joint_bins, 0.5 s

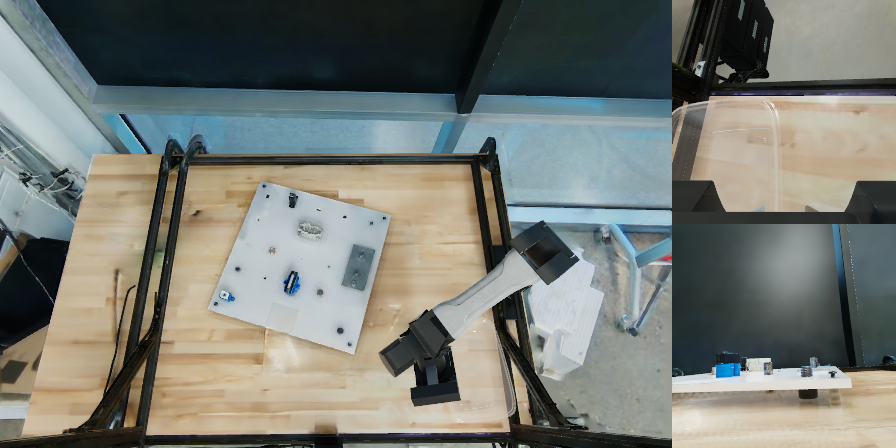R joints 33 103 68 -54 -39 -58, 204 228 56, -34 54 -77, 94 12 -33, 34. Camera 448 294 1081, -1 -39 -92, -100 0 1

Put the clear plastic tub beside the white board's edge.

129 129 127 131 128 130 0
